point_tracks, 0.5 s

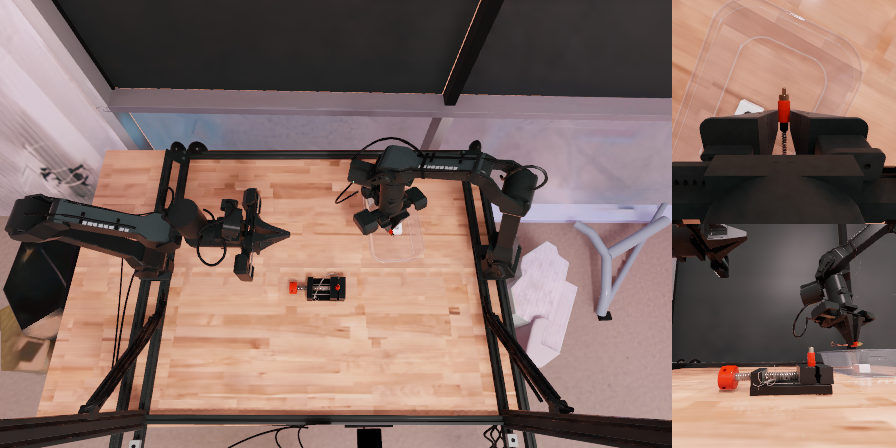R 141 10 1039, 6 61 79, -88 41 -24, 10. Camera 1031, 4 -40 -92
0: (392.0, 197.8, 0.944)
1: (394.4, 225.5, 1.043)
2: (384.8, 230.1, 1.035)

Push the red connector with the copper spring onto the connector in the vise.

0: (402.7, 196.0, 0.900)
1: (386.2, 228.7, 0.990)
2: (382.4, 232.6, 0.976)
